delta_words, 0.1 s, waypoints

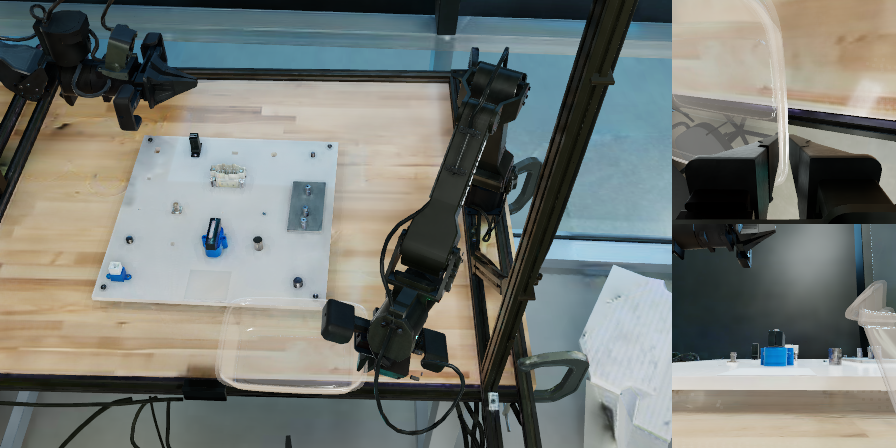R 41 959 537, -39 91 -13, 92 38 -9, 7. Camera 1015, 0 76 64, 100 0 0

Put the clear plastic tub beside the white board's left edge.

R down 5 tipaway 0 close 7
